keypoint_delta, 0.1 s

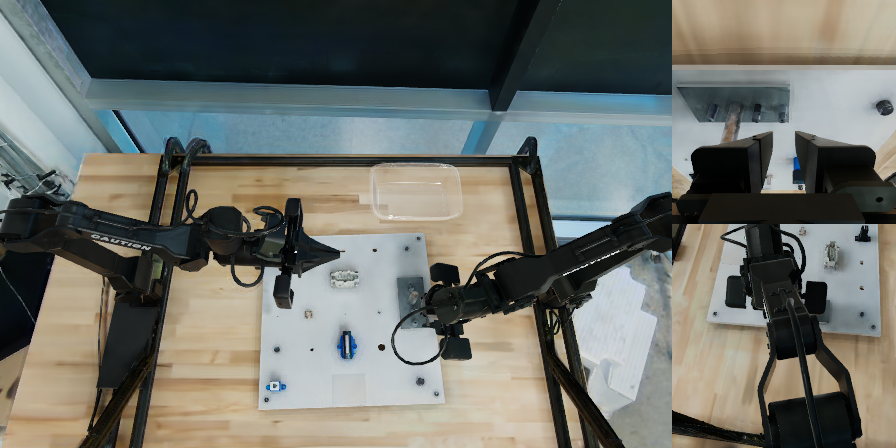R 189 952 239, -49 87 -1, 3 1 -100, 20. Camera 1042, 0 90 43, 100 0 0

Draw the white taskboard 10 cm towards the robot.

R500503500500501495500500504
